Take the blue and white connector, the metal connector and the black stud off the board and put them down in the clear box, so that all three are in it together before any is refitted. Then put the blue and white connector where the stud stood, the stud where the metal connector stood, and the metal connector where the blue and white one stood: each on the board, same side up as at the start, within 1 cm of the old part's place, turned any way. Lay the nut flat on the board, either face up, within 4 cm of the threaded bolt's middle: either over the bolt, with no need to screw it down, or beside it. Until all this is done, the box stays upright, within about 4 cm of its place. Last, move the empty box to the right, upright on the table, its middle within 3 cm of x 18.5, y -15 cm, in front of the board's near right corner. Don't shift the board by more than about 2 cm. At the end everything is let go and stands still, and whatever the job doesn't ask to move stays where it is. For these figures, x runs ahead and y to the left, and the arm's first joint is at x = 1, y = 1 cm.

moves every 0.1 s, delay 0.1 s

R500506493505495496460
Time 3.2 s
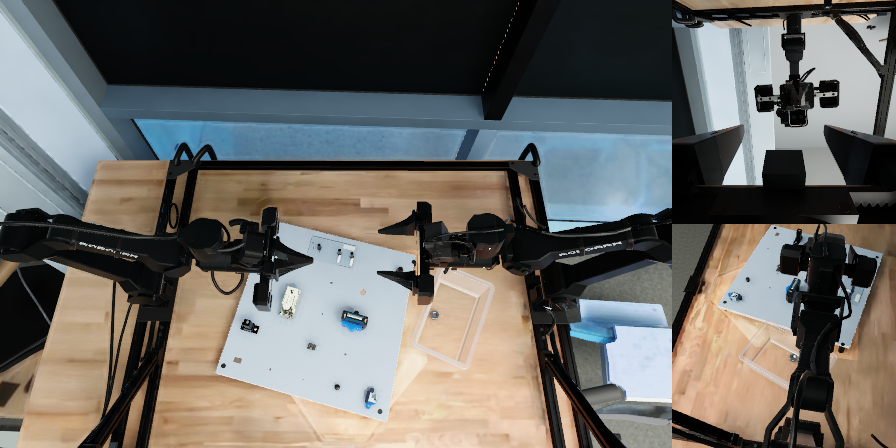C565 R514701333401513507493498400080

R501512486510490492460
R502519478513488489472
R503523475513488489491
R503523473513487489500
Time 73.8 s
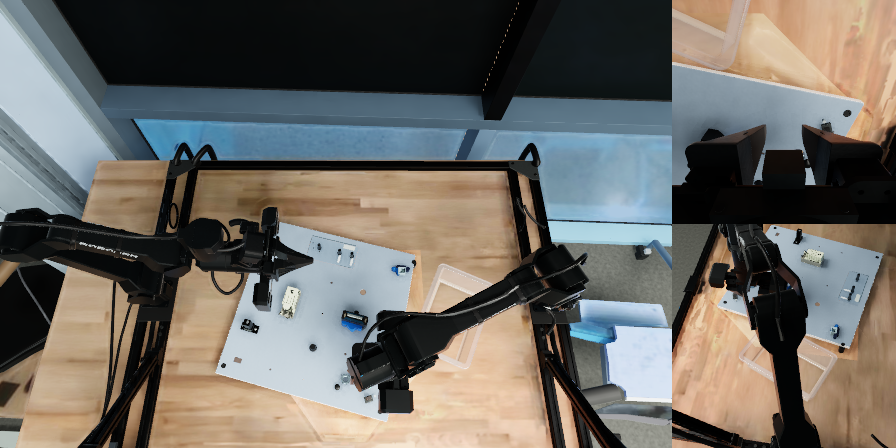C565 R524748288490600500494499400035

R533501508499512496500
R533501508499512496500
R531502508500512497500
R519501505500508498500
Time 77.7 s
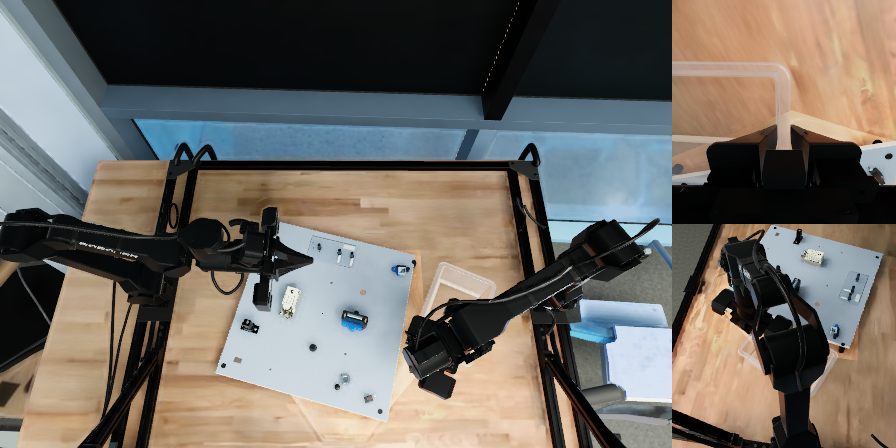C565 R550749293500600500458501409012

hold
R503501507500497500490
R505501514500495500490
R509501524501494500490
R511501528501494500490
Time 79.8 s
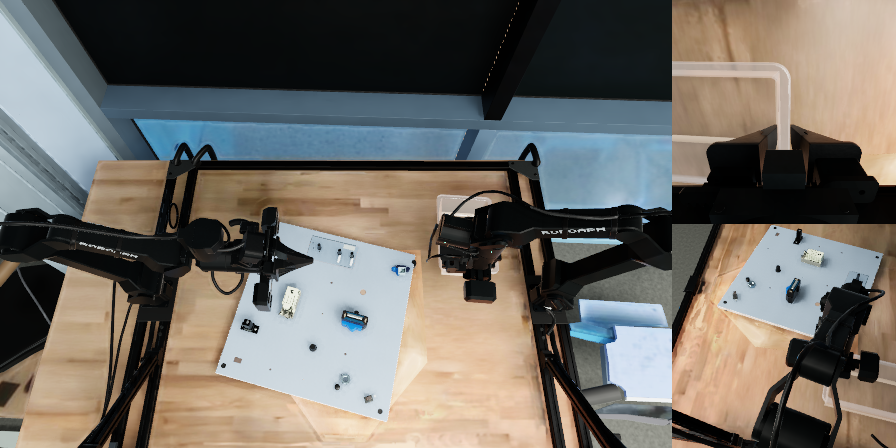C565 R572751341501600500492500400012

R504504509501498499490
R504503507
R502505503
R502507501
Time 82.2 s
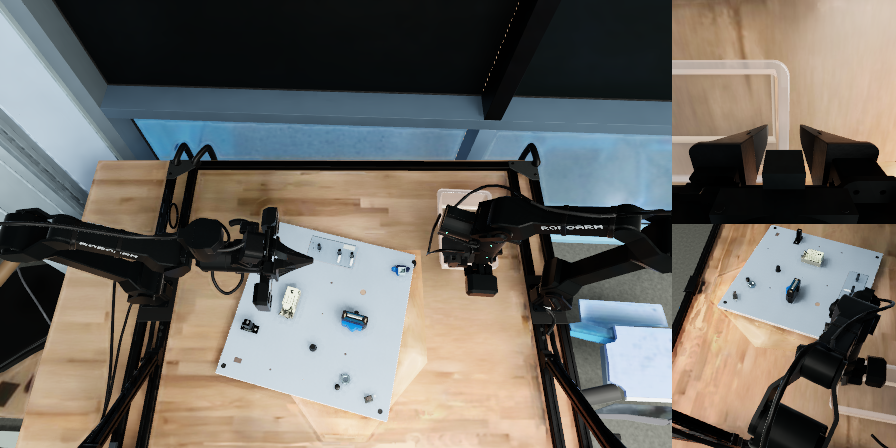C565 R573750344501600500494500400031

R500468500
R500472500
R501485499
R500495500
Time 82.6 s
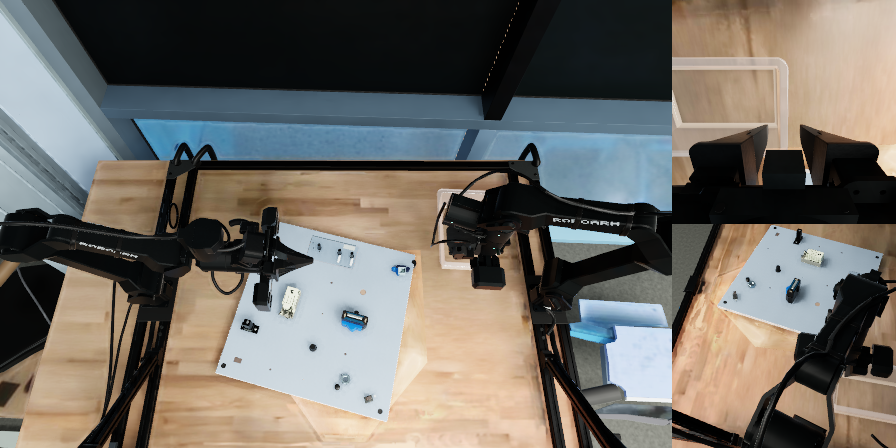C565 R573740344501600500494500400031

hold
hold
hold
hold
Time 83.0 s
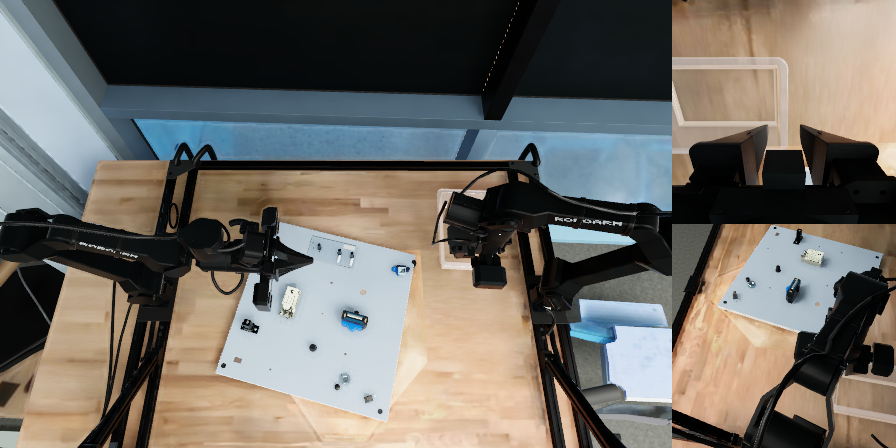C565 R573740344501600500494500400031

hold
hold
hold
hold
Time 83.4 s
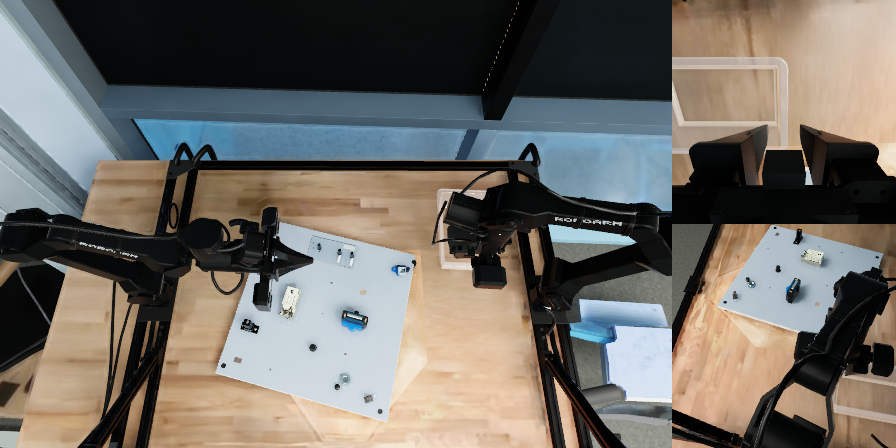C565 R573740344501600500494500400031

hold
hold
hold
hold
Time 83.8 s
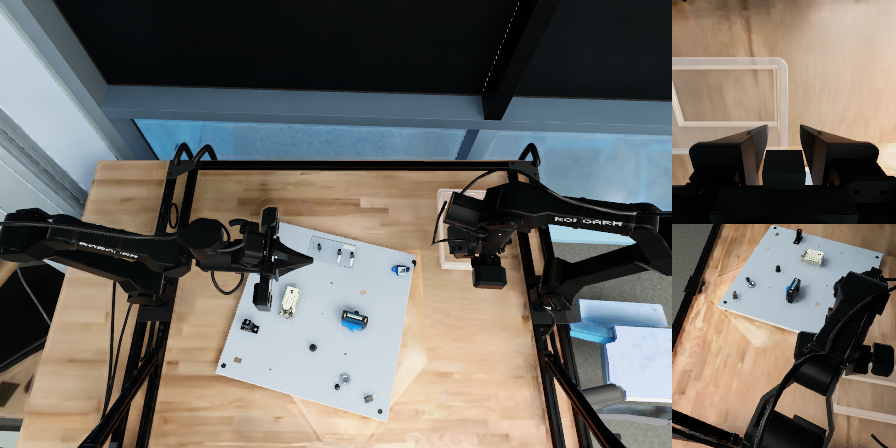C565 R573740344501600500494500400031

done
